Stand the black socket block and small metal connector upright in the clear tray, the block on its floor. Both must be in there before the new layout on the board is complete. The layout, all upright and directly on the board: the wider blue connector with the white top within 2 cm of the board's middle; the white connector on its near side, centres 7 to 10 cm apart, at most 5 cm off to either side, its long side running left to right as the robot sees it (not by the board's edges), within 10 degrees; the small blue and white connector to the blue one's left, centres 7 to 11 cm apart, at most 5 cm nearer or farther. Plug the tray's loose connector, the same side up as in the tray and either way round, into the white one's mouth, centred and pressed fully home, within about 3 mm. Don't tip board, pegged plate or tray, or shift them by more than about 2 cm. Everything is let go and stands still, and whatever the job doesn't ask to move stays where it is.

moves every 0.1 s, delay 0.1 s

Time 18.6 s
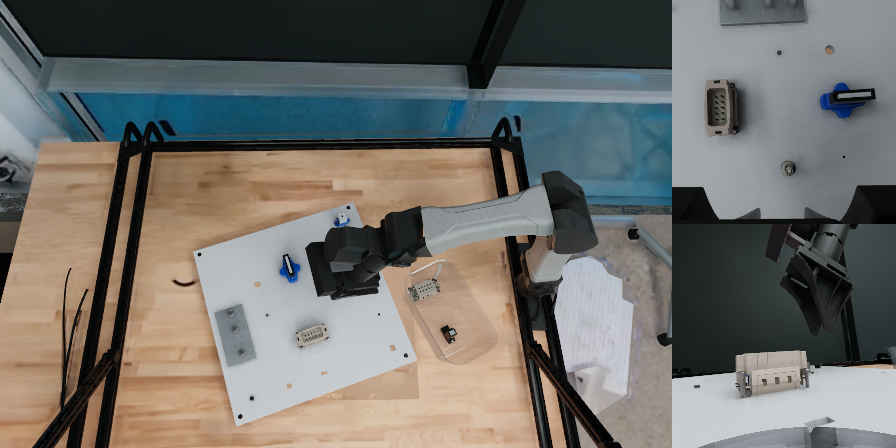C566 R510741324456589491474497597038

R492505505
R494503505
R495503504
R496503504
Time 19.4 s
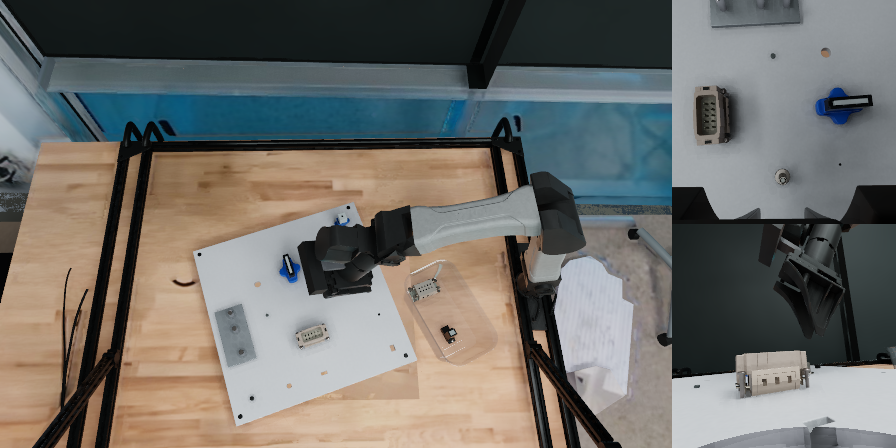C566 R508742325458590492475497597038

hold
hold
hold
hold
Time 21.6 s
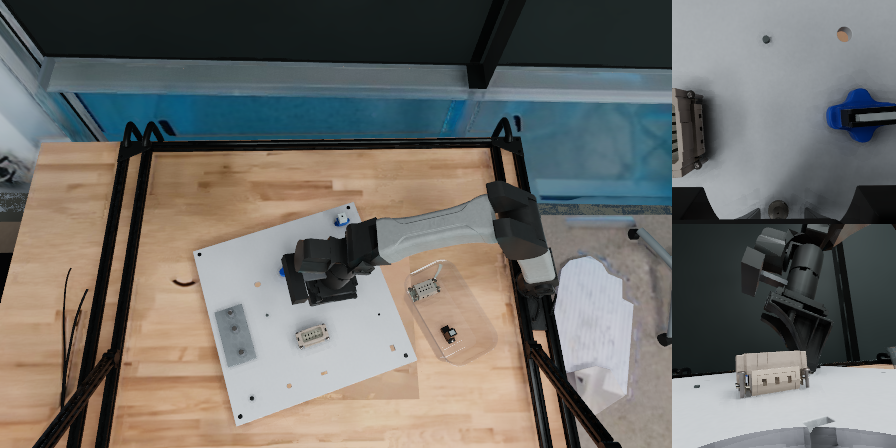C566 R503755325467594492474499596038

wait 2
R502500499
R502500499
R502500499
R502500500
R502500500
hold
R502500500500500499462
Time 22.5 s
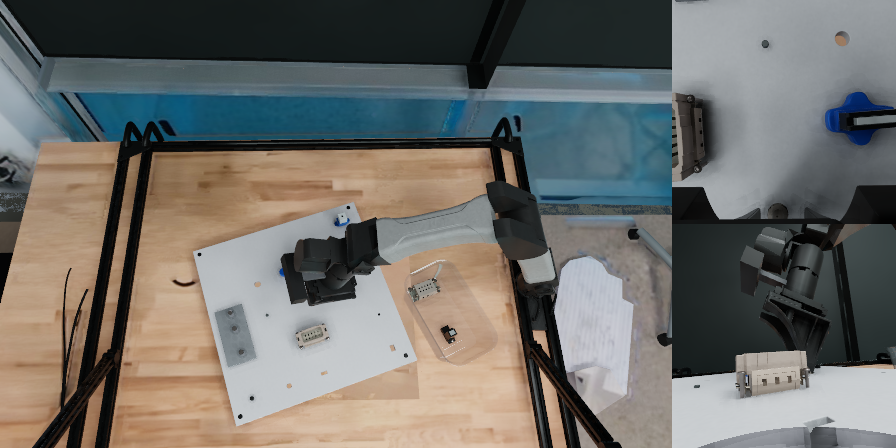C566 R503755325466594492474499597038

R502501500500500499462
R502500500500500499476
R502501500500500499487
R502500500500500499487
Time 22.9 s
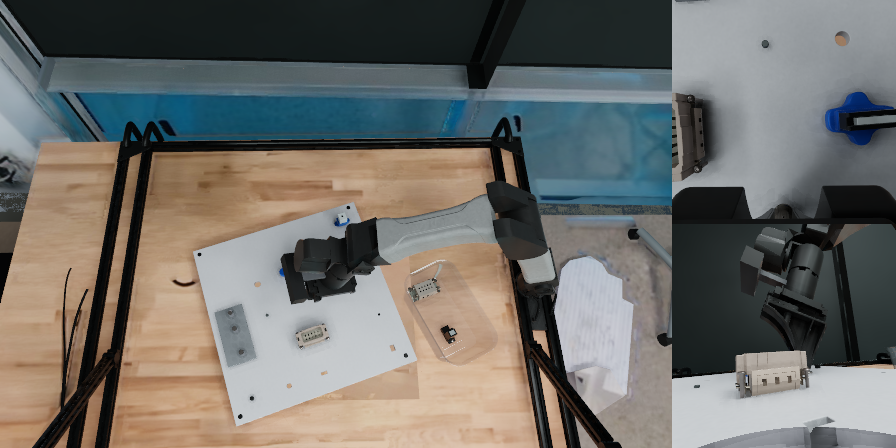C566 R503755325466594492474499597014

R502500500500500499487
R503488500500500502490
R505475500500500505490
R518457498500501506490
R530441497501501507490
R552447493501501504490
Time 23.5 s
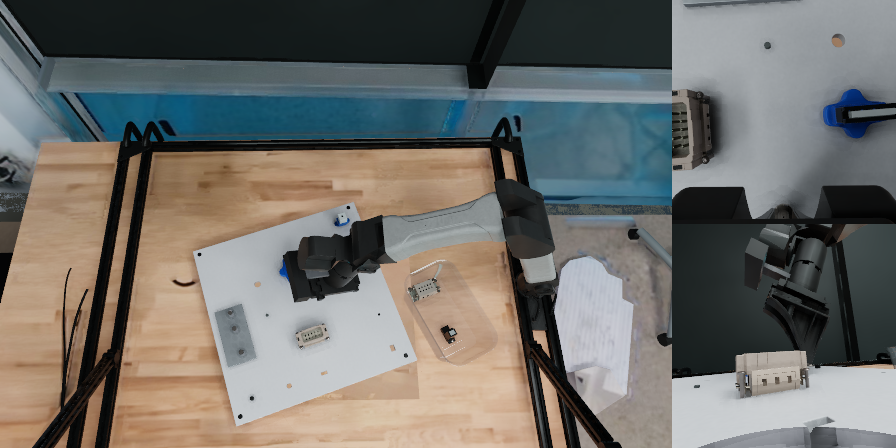C566 R505750325464593492474498597014

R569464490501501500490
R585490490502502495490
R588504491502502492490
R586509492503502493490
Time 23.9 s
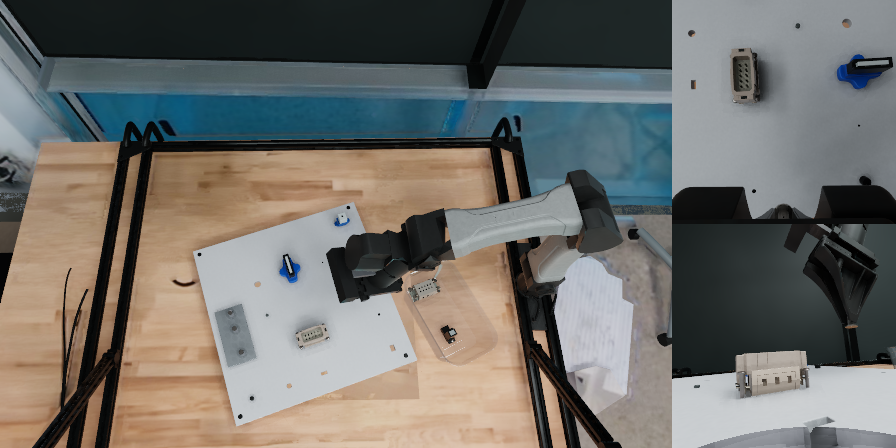C566 R525739320462592490473499596014

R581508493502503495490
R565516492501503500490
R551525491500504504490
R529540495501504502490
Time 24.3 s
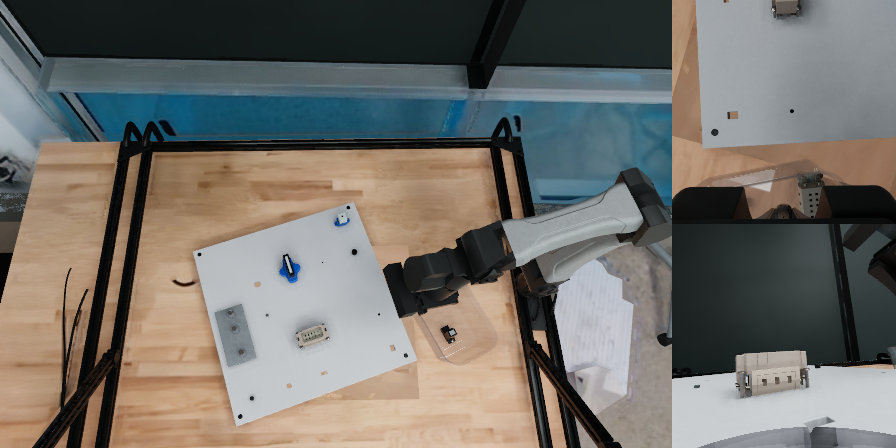C566 R552743315467594490472500596014

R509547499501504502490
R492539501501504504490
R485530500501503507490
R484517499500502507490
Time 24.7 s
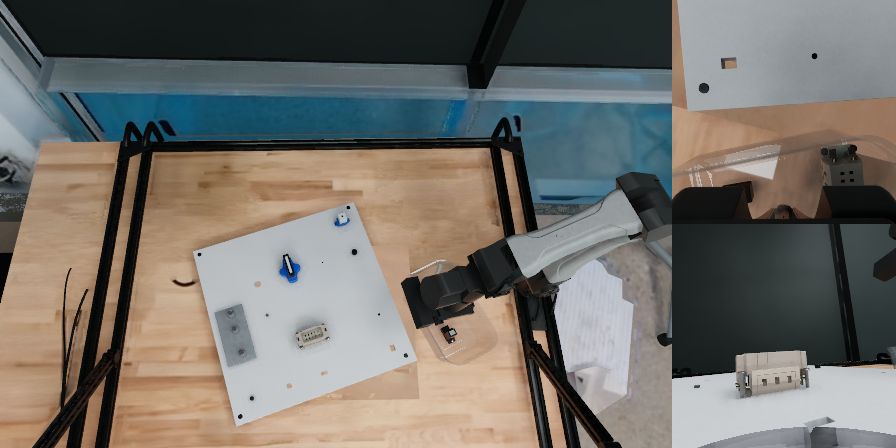C566 R561757314472596492473500596014

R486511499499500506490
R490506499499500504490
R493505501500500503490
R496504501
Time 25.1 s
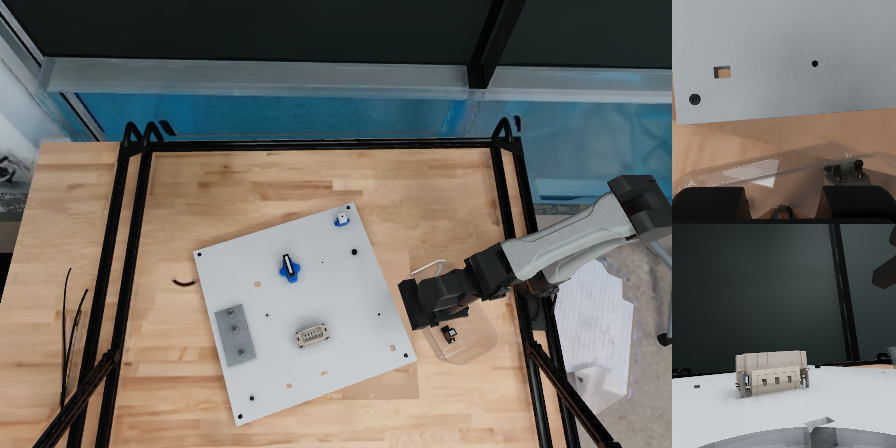C566 R558760314468594491474500597014

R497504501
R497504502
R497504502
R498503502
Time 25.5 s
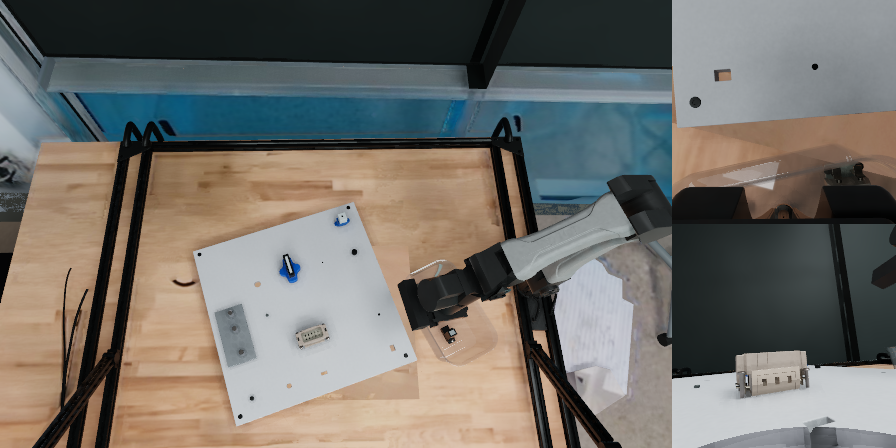C566 R558761314467594491474500597014

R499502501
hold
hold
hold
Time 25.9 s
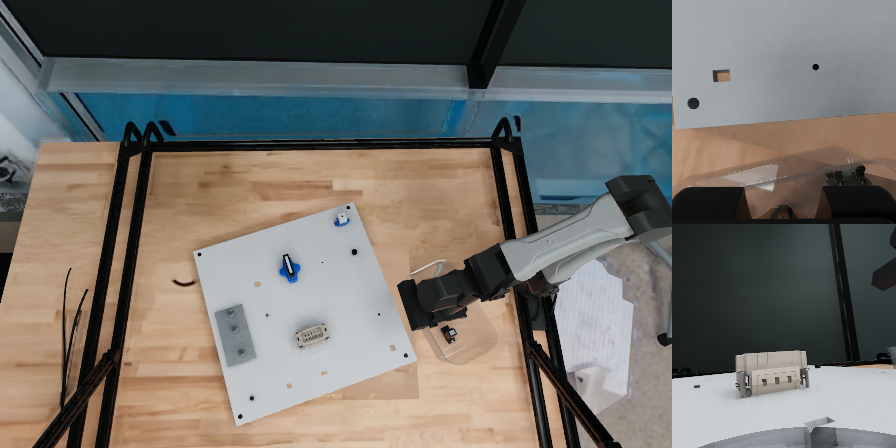C566 R558761314467594491474500597014

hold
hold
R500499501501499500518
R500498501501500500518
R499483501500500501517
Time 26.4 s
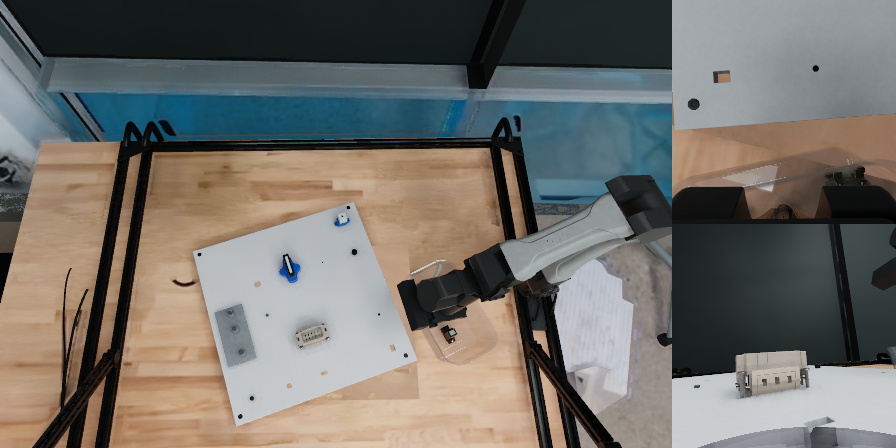C566 R557761314466594491474500596023

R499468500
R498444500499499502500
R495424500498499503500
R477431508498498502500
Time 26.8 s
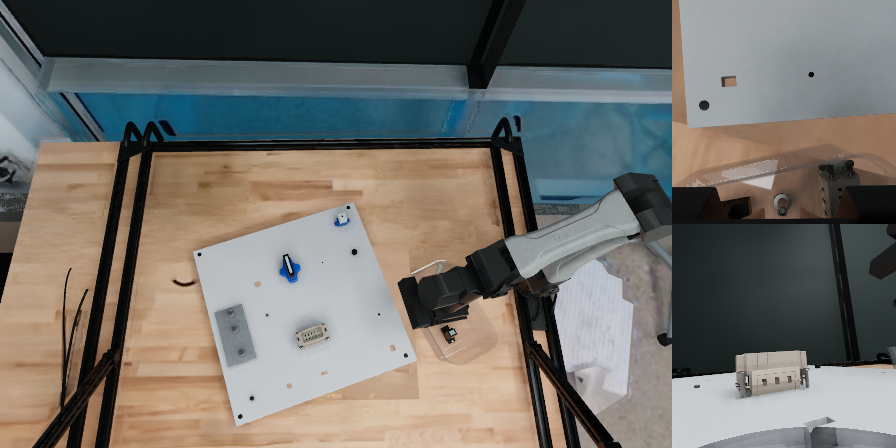C566 R557756314467594491473499596031

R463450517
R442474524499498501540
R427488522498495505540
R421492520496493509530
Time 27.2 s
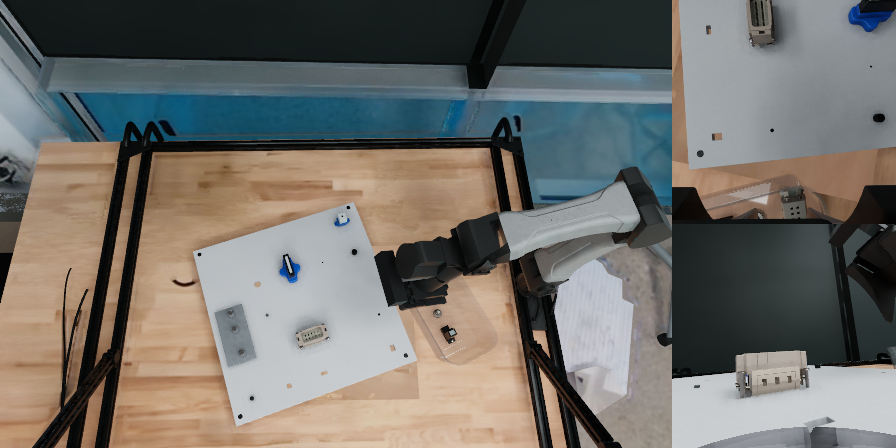C566 R540738320461592493476497597054

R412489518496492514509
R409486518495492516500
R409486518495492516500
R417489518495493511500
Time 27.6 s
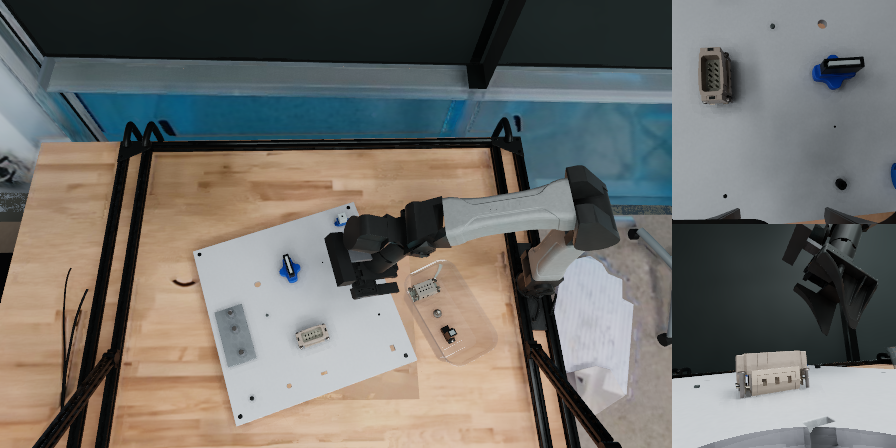C566 R516740329456589492474496596074

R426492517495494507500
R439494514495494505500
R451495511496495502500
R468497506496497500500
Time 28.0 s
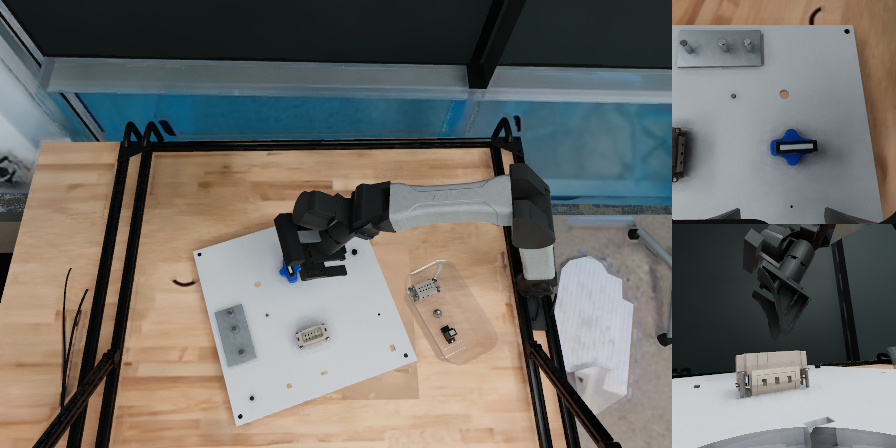C566 R491740337448585489471495596074

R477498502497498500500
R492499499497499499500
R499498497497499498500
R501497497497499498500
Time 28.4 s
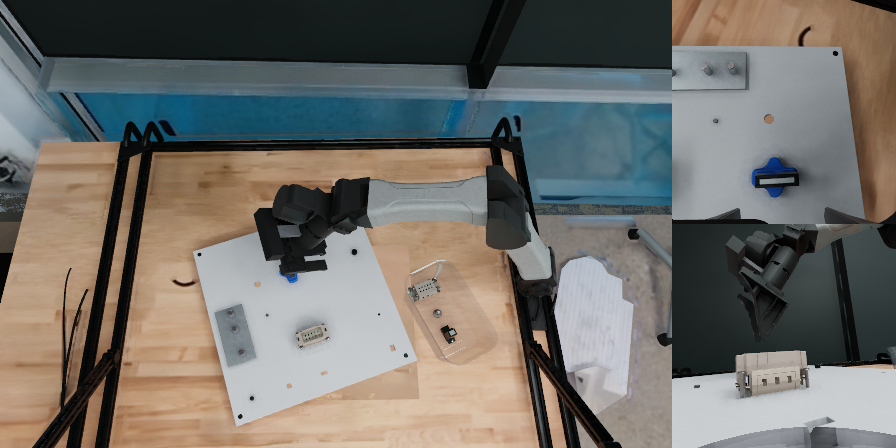C566 R483740339447584489470494595074

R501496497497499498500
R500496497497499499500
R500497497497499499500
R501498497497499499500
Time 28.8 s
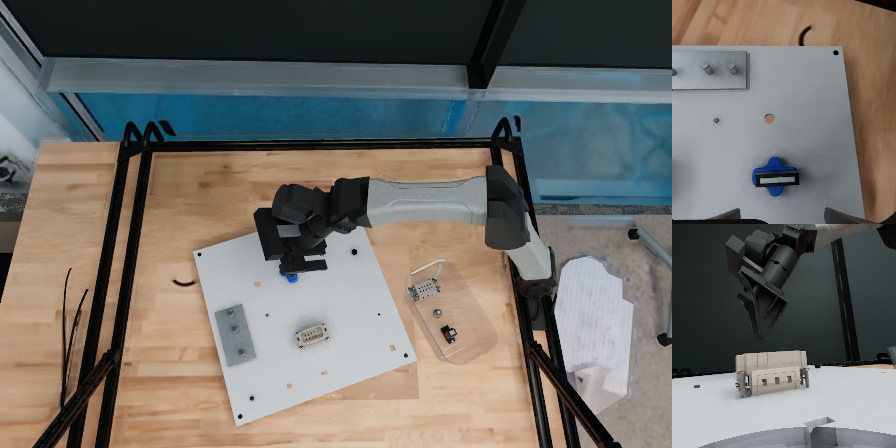C566 R483740339447584489470494595074

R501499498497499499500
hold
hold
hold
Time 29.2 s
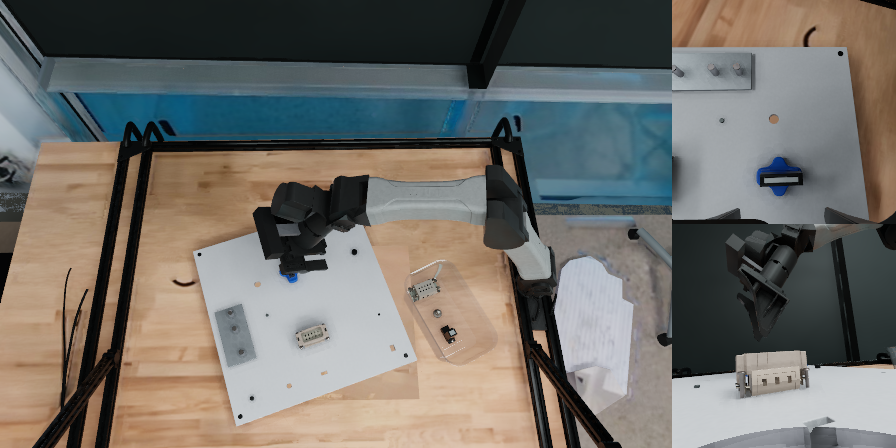C566 R483739338448584486469497595074

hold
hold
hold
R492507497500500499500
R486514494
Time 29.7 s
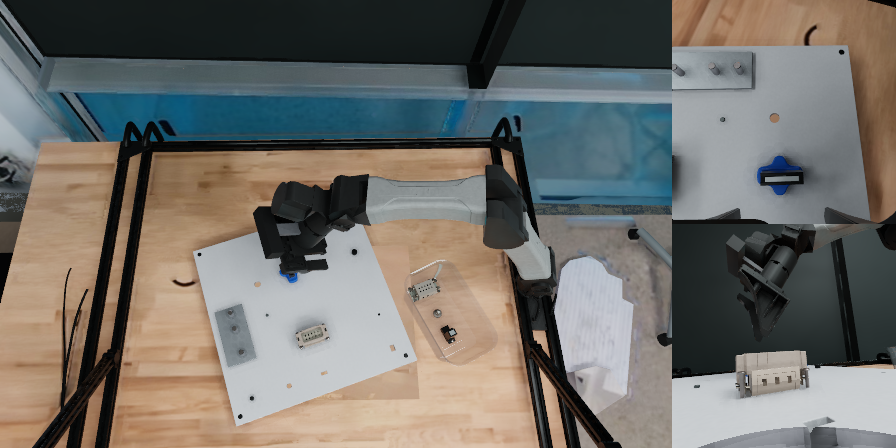C566 R483739338449584485469498595074

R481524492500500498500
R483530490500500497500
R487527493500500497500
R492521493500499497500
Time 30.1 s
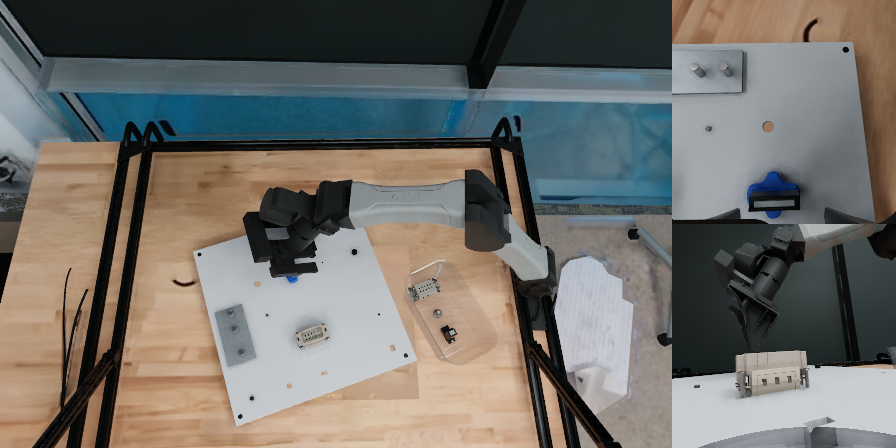C566 R478747339451586485469499595074

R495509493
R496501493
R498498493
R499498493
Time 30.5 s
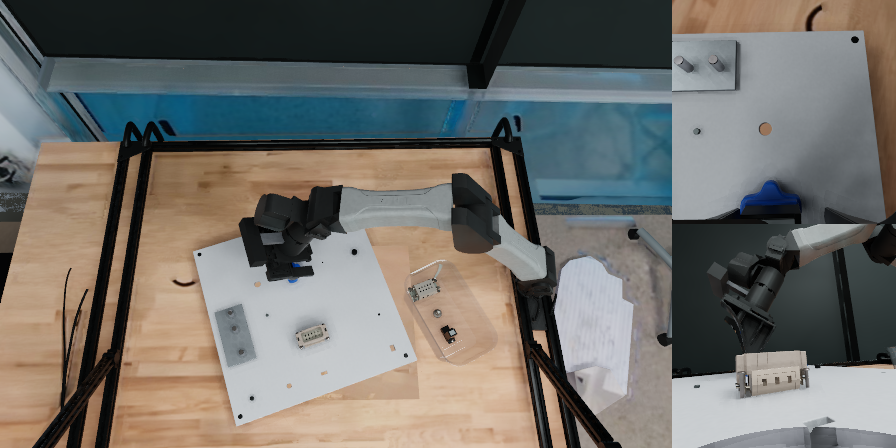C566 R477752339453587485469500595074

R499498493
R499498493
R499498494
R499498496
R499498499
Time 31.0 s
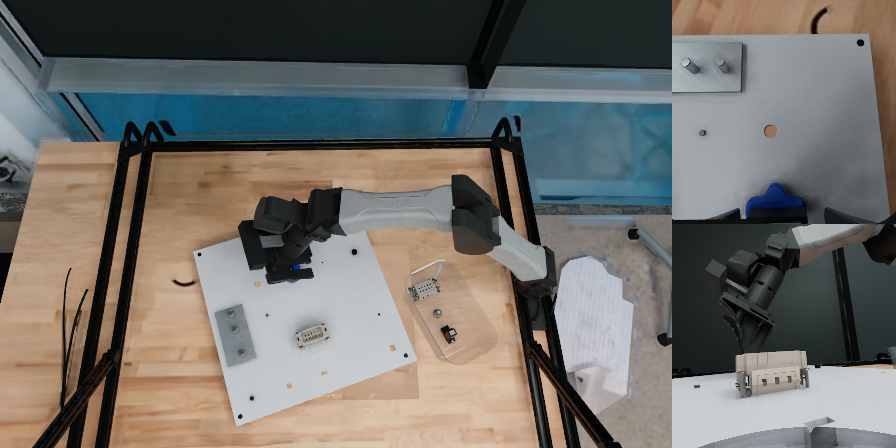C566 R477752337454587484468500595074

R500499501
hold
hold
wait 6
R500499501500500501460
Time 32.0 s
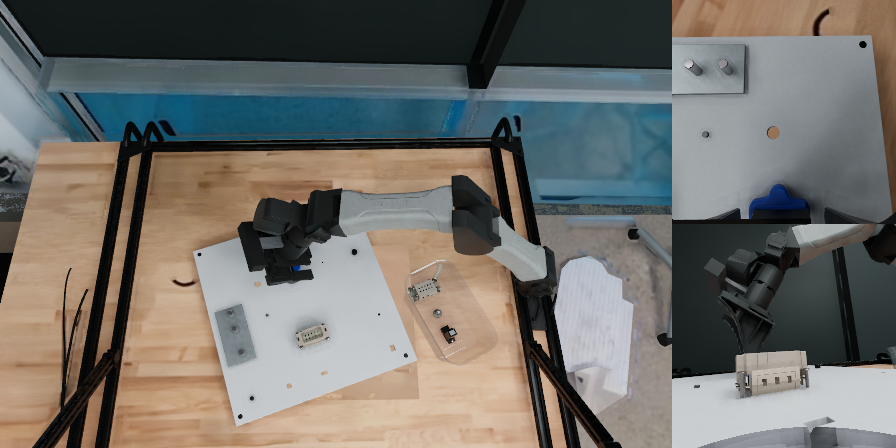C566 R477751336453587484468500595074

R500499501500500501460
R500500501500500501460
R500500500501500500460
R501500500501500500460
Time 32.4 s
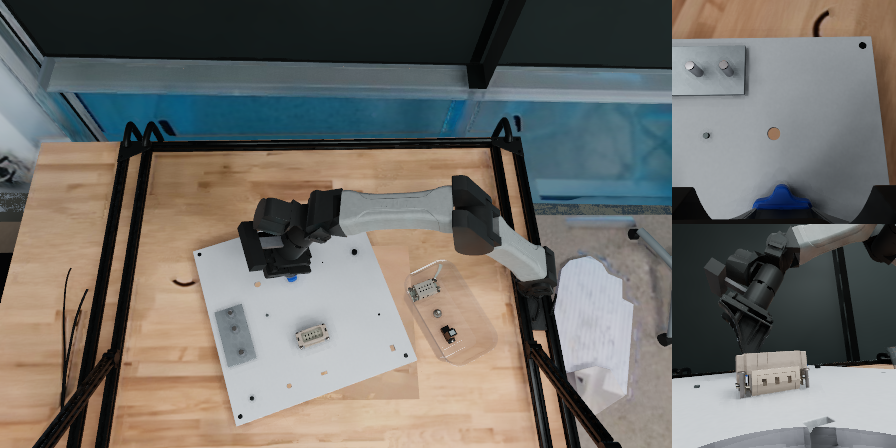C566 R477751336453587484468501595044

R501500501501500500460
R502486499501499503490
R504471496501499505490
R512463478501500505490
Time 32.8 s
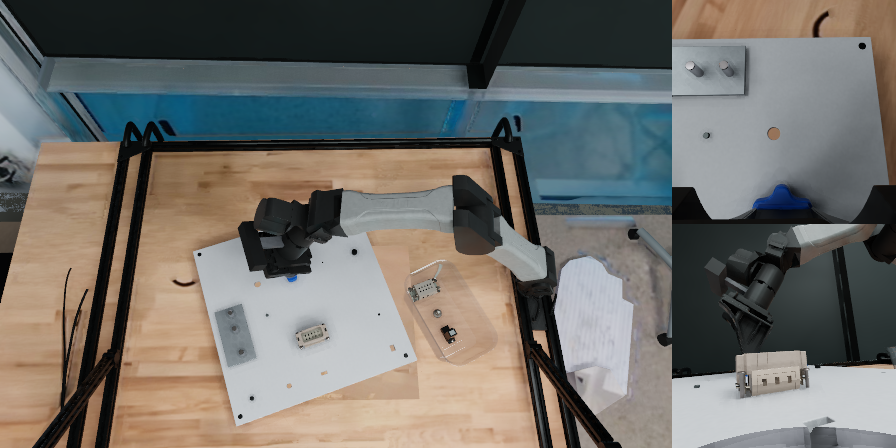C566 R477751336453587484468500595044

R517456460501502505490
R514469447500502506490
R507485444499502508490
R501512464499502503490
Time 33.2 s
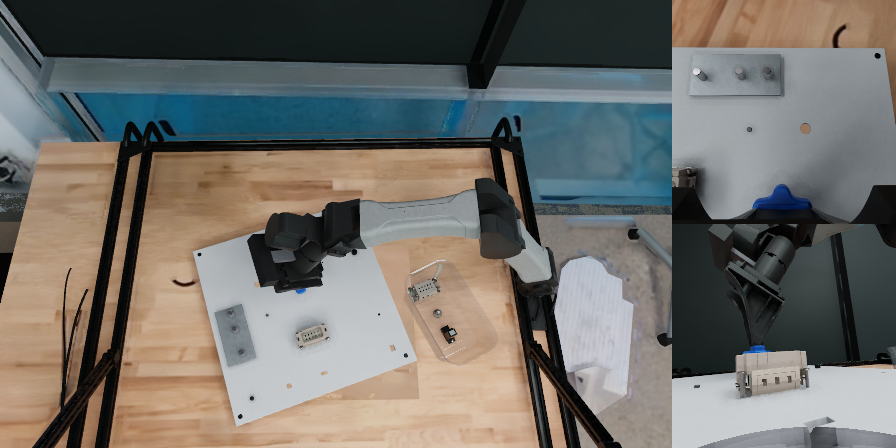C566 R483743325450585484467498594044

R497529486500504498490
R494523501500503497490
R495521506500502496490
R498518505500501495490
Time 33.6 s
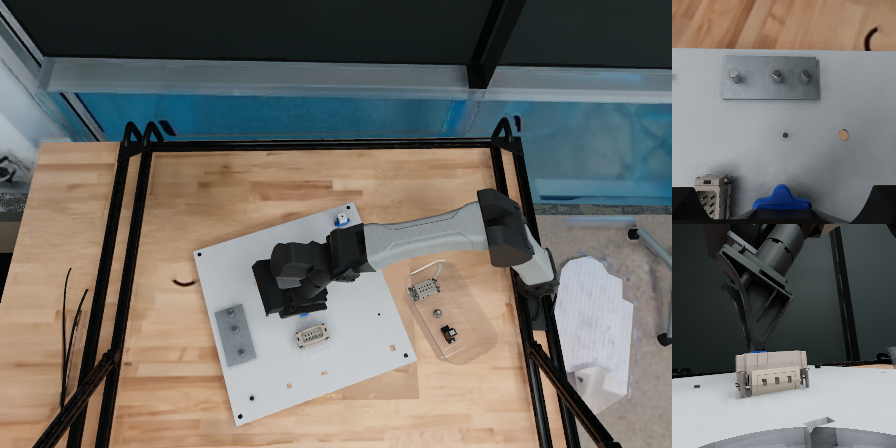C566 R484747316450585484466498594044

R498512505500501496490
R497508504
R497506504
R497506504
